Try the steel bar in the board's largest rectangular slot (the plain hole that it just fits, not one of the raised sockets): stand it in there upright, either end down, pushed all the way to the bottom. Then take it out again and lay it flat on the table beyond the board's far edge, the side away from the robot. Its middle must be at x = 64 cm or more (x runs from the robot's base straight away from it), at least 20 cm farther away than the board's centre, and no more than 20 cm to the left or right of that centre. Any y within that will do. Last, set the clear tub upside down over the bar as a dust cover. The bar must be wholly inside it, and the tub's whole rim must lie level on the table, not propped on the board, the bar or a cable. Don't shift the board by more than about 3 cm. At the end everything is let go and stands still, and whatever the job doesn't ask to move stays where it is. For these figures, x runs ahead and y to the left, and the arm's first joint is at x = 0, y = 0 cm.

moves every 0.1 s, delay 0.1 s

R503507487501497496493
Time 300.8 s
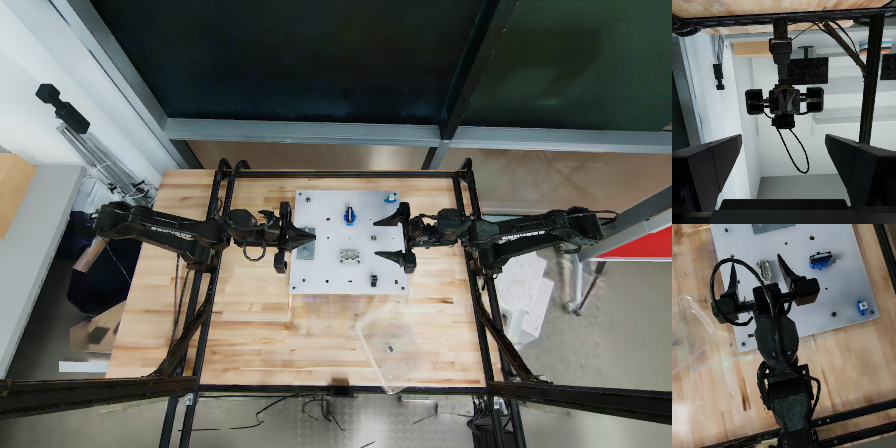C565 R521695330401510499500494400080

R506515474503494492493
R507519468503493489500
R508518468503493489493
R508518468503493490493
R508518467503493490500
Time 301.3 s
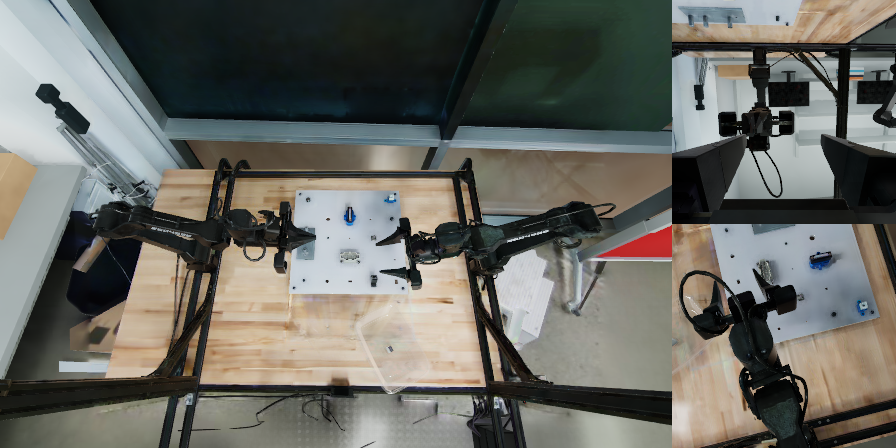C565 R524703317404525490510498401070

R507519468503493490493
R507519468503493489493
R508519468503493489500
R505511481502496494500
R505511481502496494494
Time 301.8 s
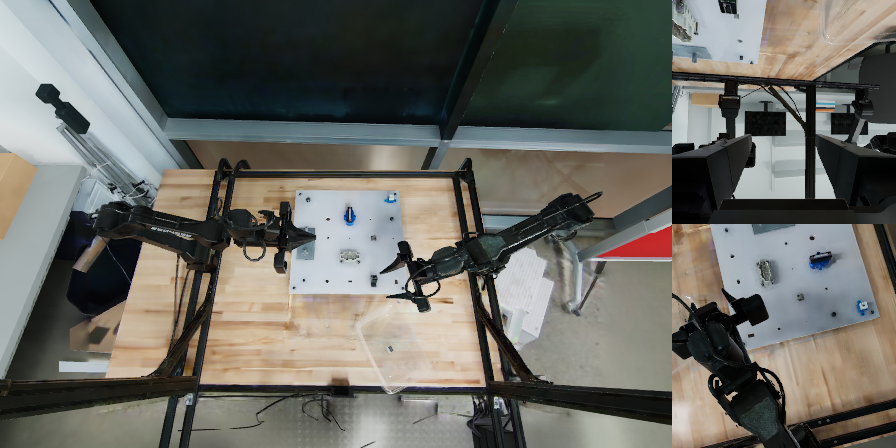C565 R528712302411541481521500402061

R506516475503495491494
R508519467503493489500
R505511480502495494500
R505512481502496494493
R506517475503495491493
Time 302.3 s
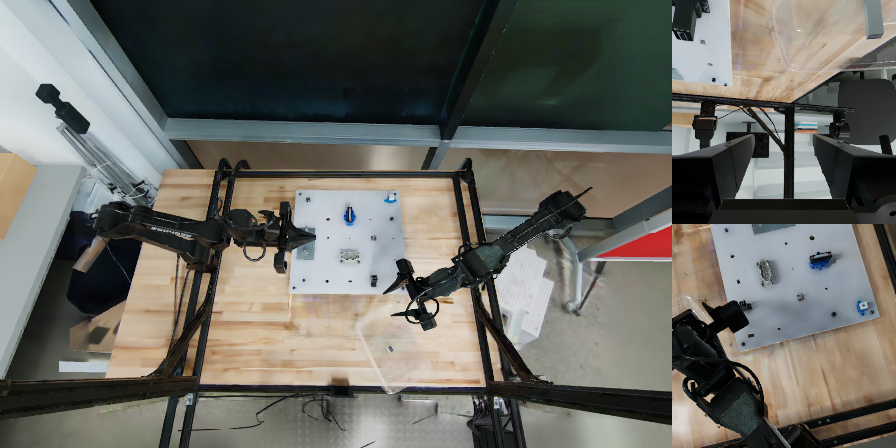C565 R531719289419553475530501405055

R507520467503493490495
R504513480502496494500
R504514481502496494494
R505520477503495491494
R506522473503494490500
